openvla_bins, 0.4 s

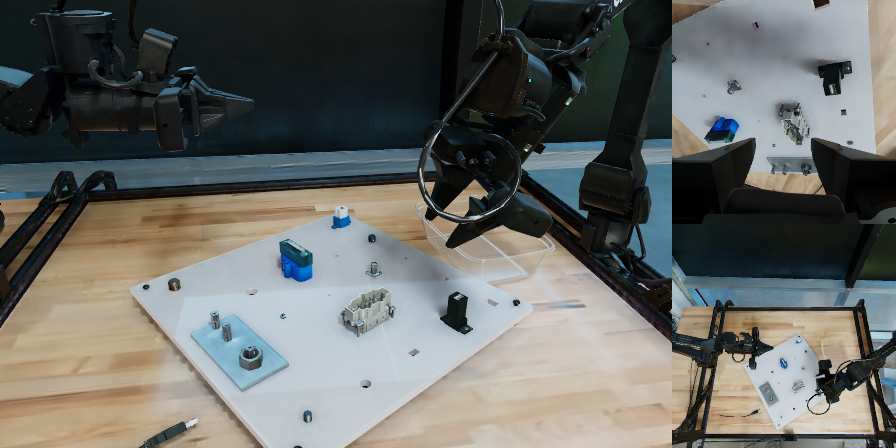R 127 2 592, -48 76 43, 32 61 -73, 49. Camera 415, 0 -89 -45

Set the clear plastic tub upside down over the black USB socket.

162 127 143 144 143 116 159
